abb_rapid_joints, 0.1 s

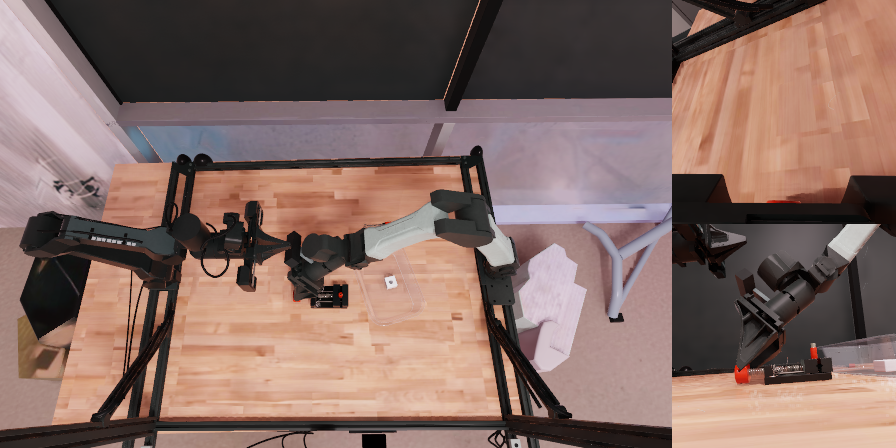R joints 1 124 77 9 -15 19, 536 65 28, 76 27 -60, 0 -91 -41, 29. Camera 447 323 1062, -1 -41 -91, -100 1 1
MoveAbsJ [0.8,124.4,76.7,9.4,-14.8,19.2], vmax, fine, tool0;
g_MoveTo 28.6;

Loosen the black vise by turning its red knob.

MoveAbsJ [-6.5,129.1,74.3,21.6,-35.7,36.3], vmax, fine, tool0;
g_MoveTo 0.0;
